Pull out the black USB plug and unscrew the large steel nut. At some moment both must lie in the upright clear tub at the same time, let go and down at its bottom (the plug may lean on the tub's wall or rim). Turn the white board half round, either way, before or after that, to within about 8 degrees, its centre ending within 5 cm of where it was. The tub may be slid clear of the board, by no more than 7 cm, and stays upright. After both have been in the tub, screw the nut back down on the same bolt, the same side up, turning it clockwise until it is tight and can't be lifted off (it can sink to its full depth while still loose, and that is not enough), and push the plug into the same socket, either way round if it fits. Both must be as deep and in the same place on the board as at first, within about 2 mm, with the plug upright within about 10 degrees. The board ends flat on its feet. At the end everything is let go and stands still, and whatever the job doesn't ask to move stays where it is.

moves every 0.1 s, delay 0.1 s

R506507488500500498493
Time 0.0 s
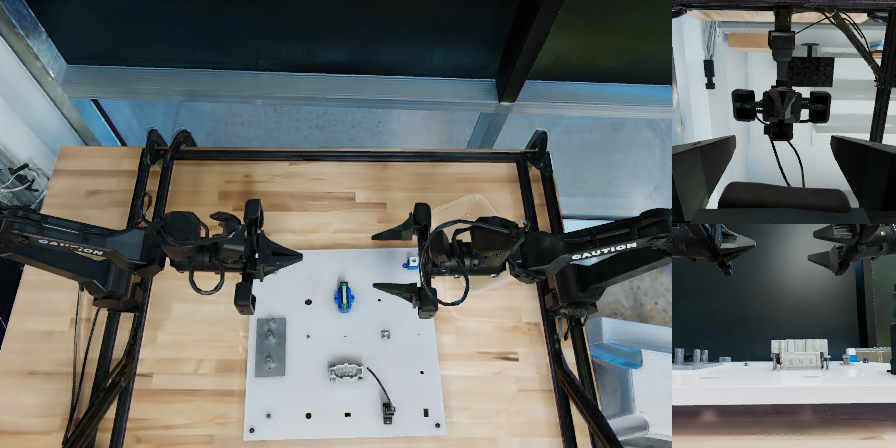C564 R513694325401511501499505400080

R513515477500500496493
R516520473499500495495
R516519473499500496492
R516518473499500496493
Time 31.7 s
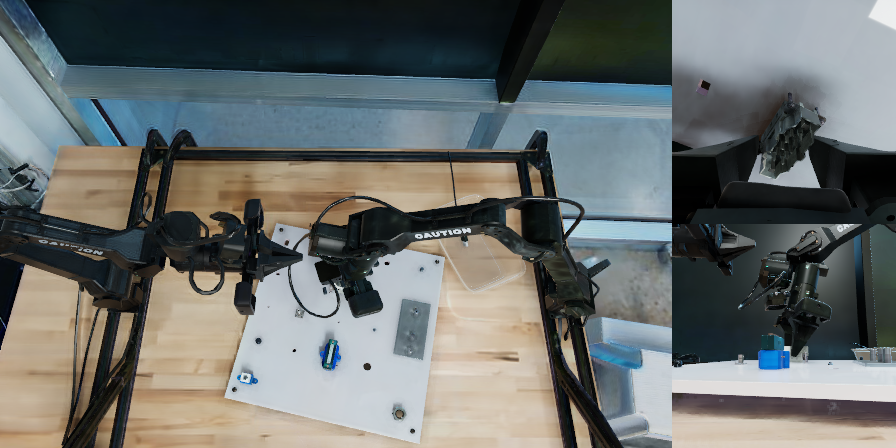C564 R503751333482598493537500407041

R492496500500489501490
R491495501500488502490
R494495500500493502490
R495496499500493501490
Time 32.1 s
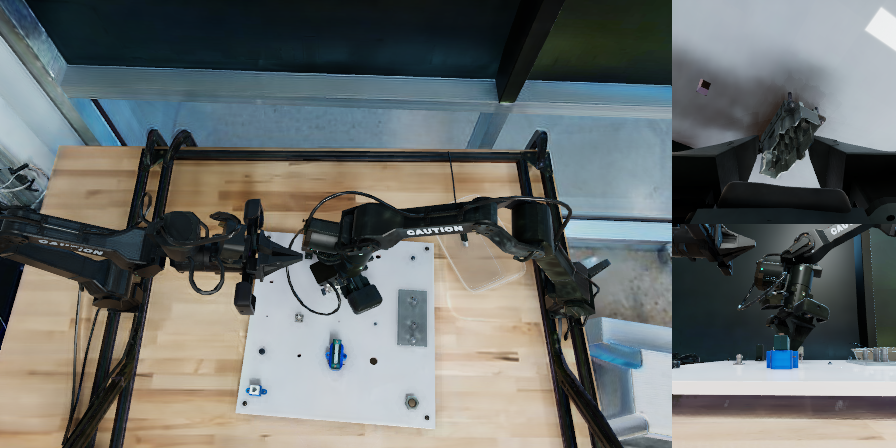C564 R501751334482598490547500412041

R494496499500491501490
R493495499500489501490
R494495499500490501490
R496496499500495501516
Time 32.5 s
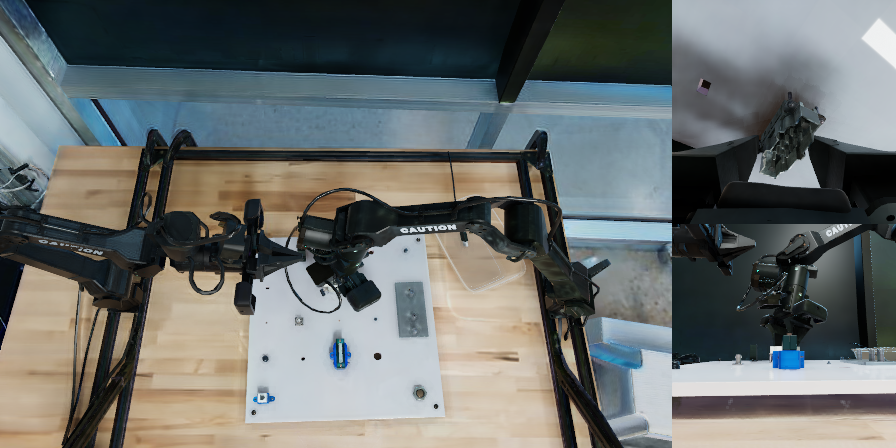C564 R499751334484598488557500418041

R498496498499498501516
R499495498499499501514
R500498499
hold
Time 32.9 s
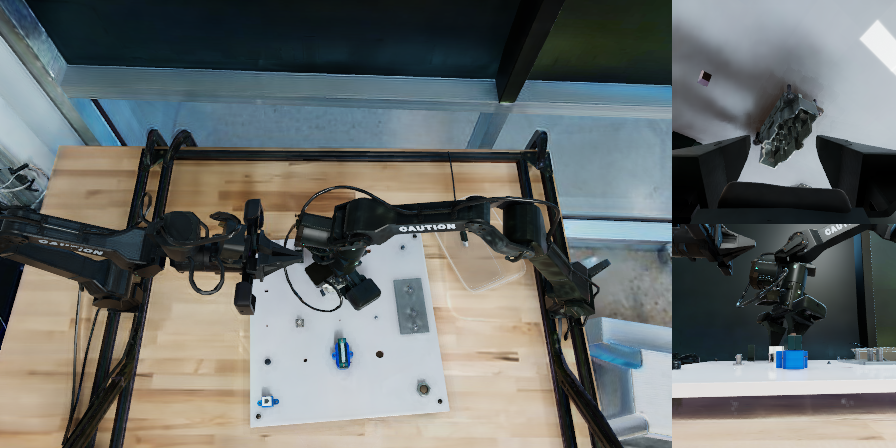C564 R498749333483598487559499419055

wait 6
R506485500500502500500
R512471499500505500500
R513476496499511500500
R512490493498517499500
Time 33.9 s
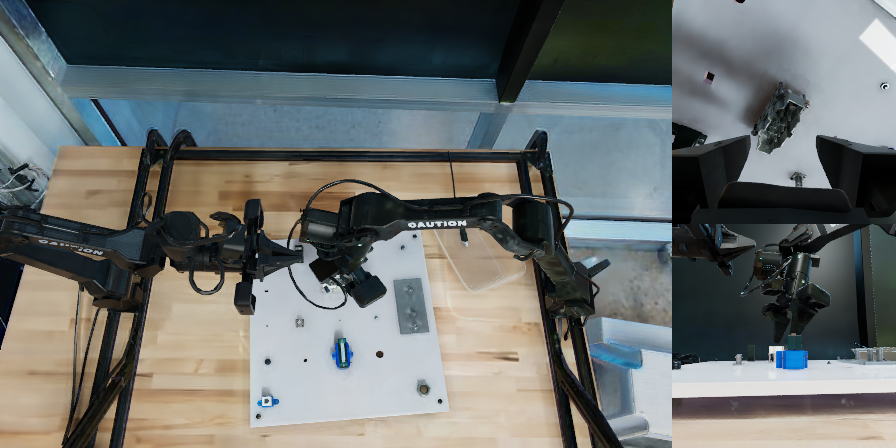C564 R502741333482598488554499416055

R511499490497520498500
R512499489497520498500
R512499488498520499496
R513499488498519499500
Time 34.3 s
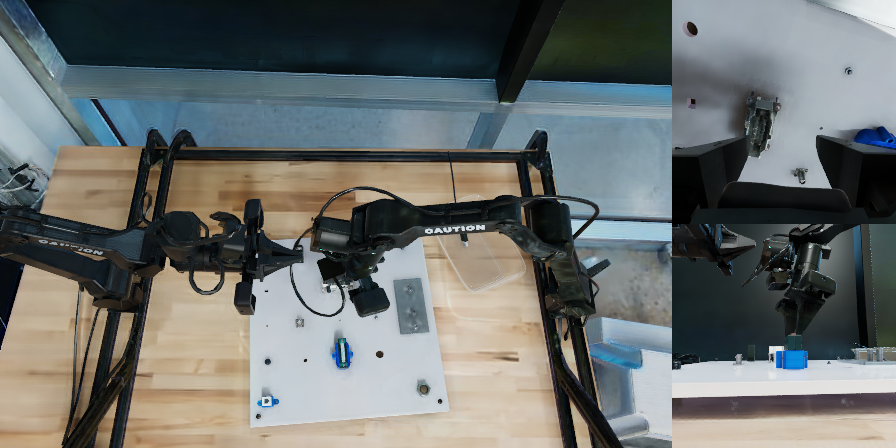C564 R506740328481598490528496404054

R513500488498519499495
R513499488498519498500
R513499488498520498500
R513500488498520499500
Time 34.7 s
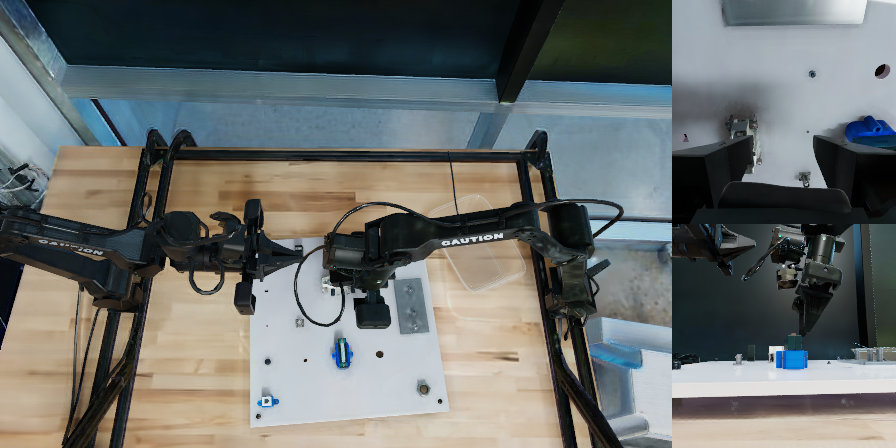C564 R511740323481598493502493400050

R513500487498520499500
R512499487497520499500
R512500487497520499495
R512501487498519498495
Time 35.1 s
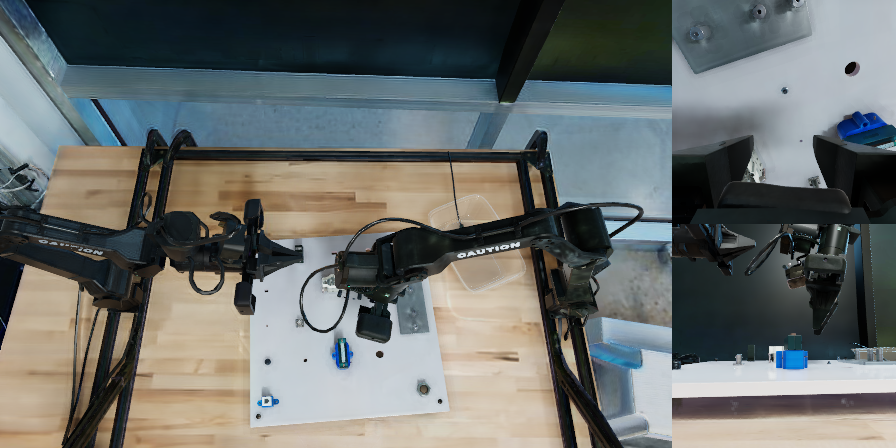C564 R516740318482598496474491404048

R511500487498519498500
R512500487498519498500
R512500486497520498500
R511500487497520498500
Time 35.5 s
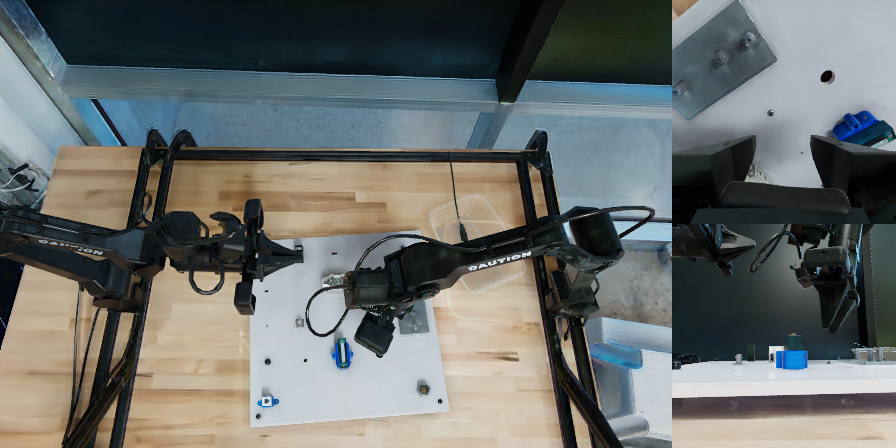C564 R520740312484599499449490414046

R510500486497520498500
R510501486498519498500
R510501486498519498500
R510501486497519498500
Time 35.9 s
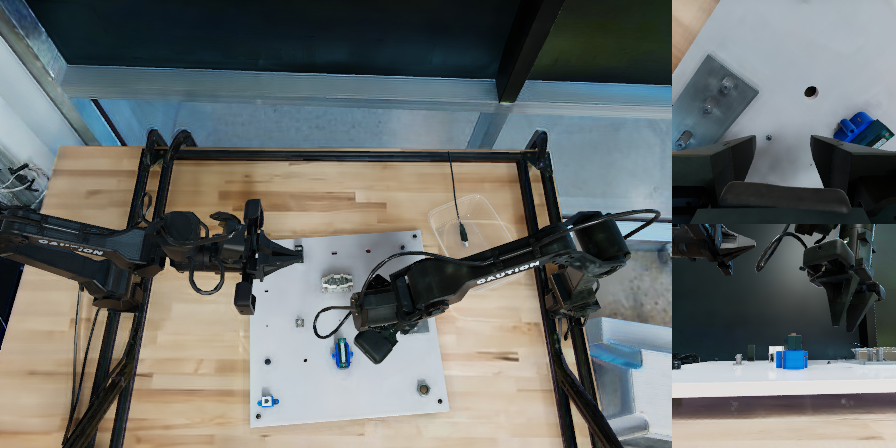C564 R524740307486599500428490431046

R510501485497520498500
R510501484497520498500
R510501484497520498500
R510501485497519498500
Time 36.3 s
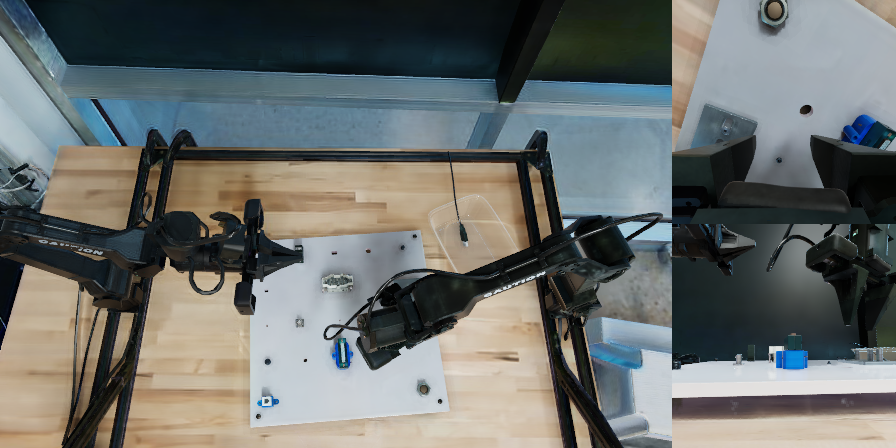C564 R528740301489599500412490454046

R510501484498519497500
R509501485497519497500
R509501485497520498500
R509501484497520498500
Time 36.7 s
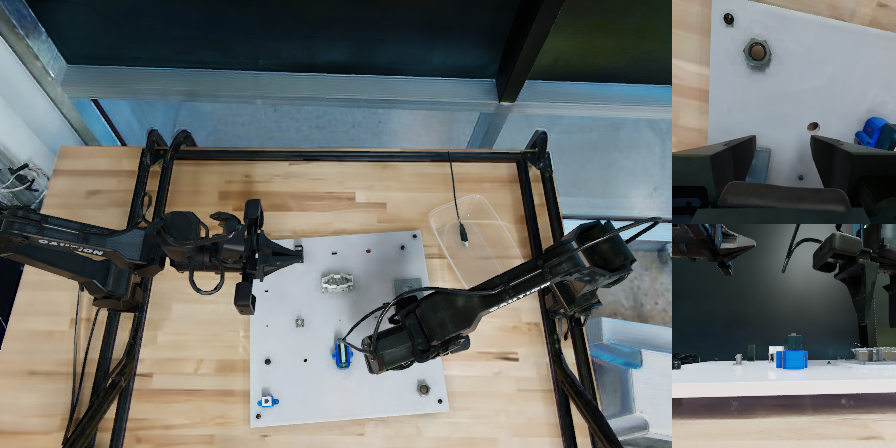C564 R531740295492600500402492480046

R510502484498519498500
R510501484497519498500
R510501484497519498495
R510501484497520497495
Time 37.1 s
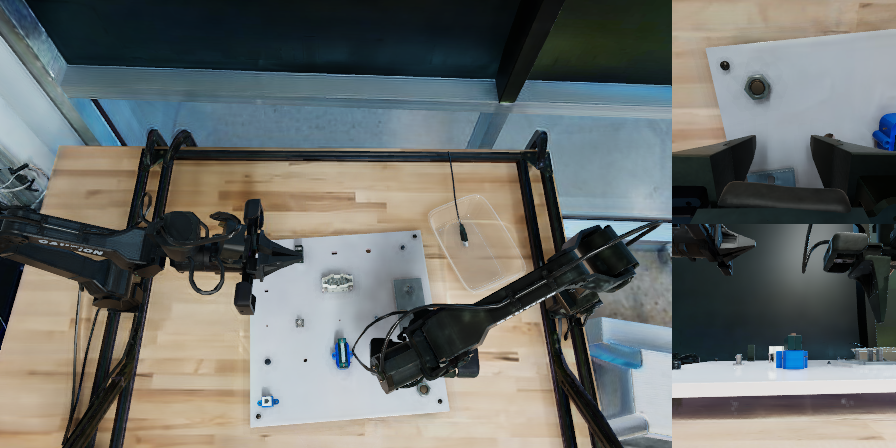C564 R535741289494600499400494507044

R509502485497520497500
R508502486497518498500
R505501491498512499500
R503504494499507499500
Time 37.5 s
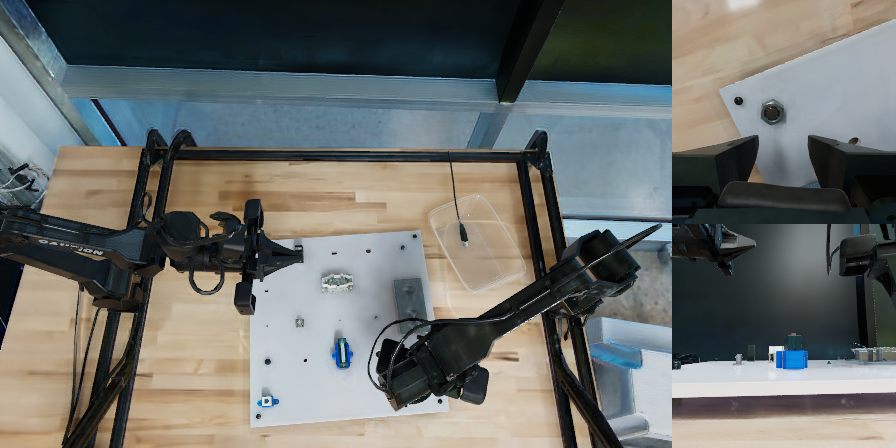C564 R539741283497600497405498531041

R502506496500504499500
R502508497500503499500
R502507498500503500500
R502506498500503500500
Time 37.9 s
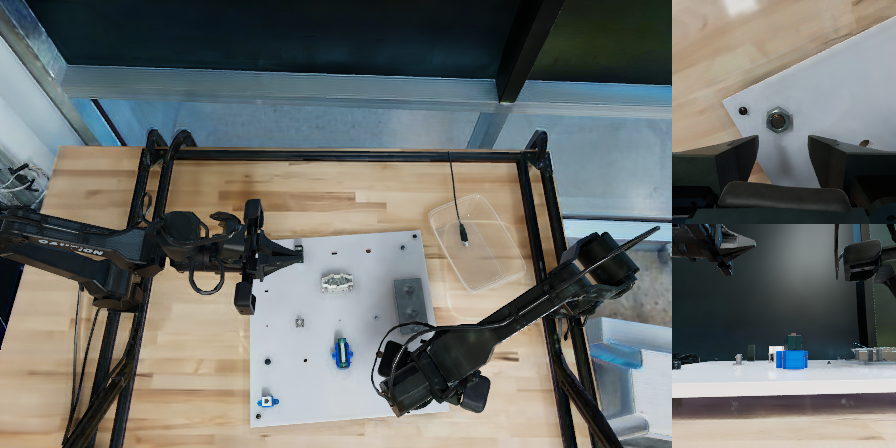C564 R539744283497600497406499535041

R501506497499503500500
R501506497499503500500
R501504498
R501502499
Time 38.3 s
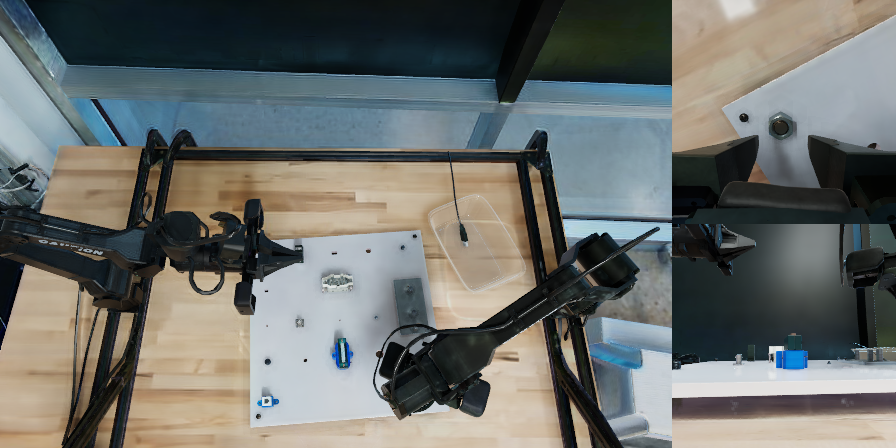C564 R540746282497600497408499538041

hold
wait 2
R500506499
R500511499
R500512499
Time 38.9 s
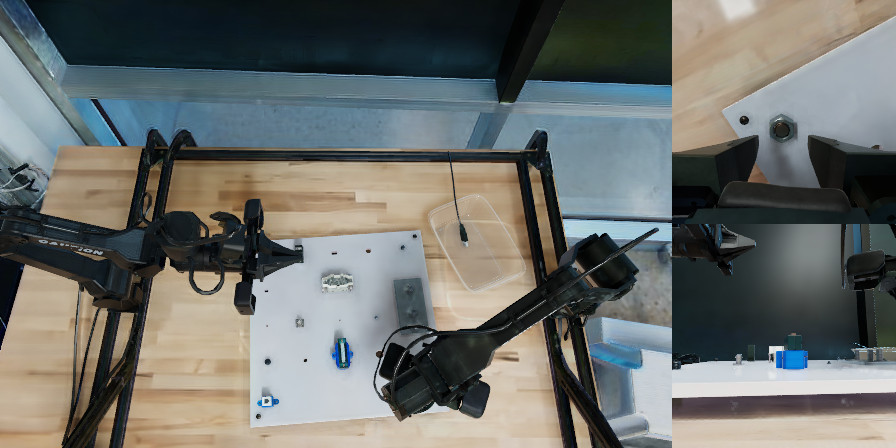C564 R540748281497600497408498538041

R500507500
R501506500
R501507500
R500507499
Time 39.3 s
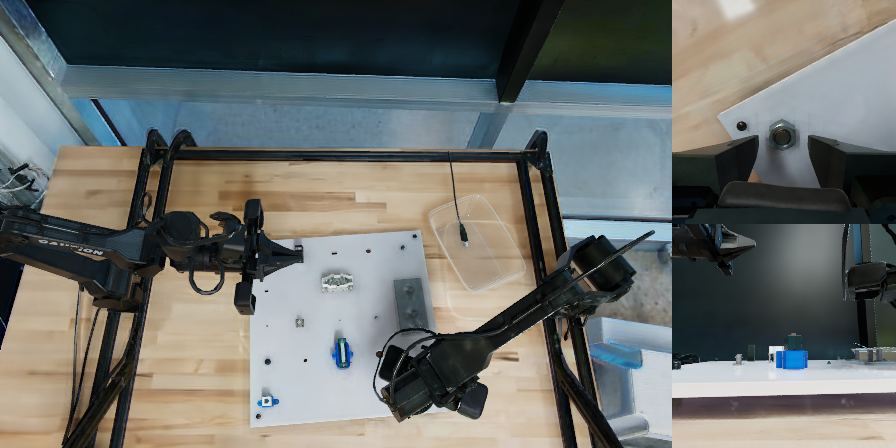C564 R540751281497600497408499538041

R500506499
R500506500
R500507500
R501504500
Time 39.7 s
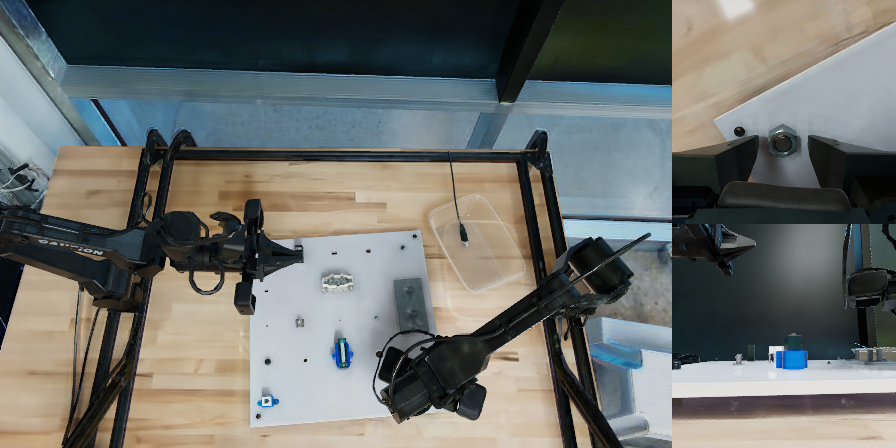C564 R540753281497600497408498538041

R501502500500501499460
R500501500500501499460
R500500500500500499473
R501500500500500500478
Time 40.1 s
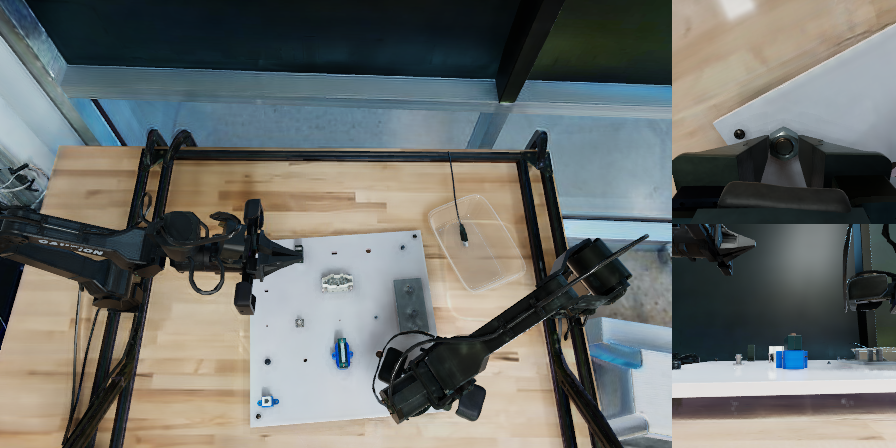C564 R540754281498600497408499539024

R500500500500500500478
R500500500500500500478
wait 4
R501501500501480500490
R500500500502461501490
R500500500502451501490
